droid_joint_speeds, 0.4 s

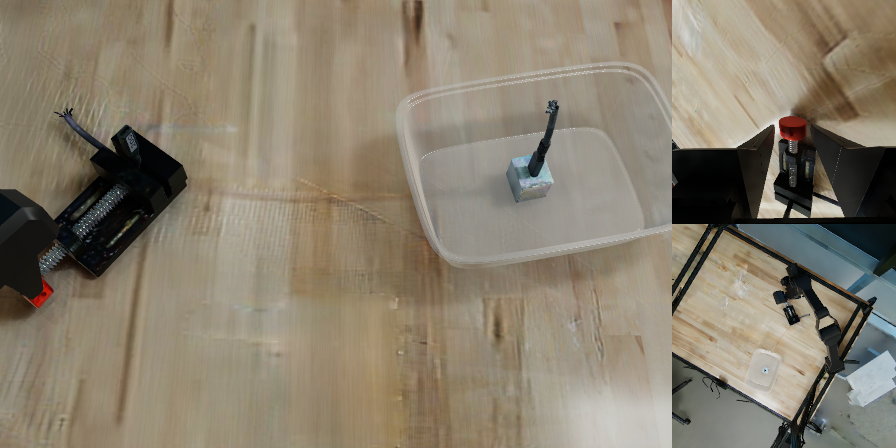R joints -35 127 96 -58 -24 5, 386 -186 36, 25 32 -91, -58 -71 -40, 42. Camera 615 33 552, -46 1 -89, 0 100 2

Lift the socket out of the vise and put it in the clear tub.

[-0.03, -0.08, 0.07, -0.19, -0.03, -0.04, 0.51]
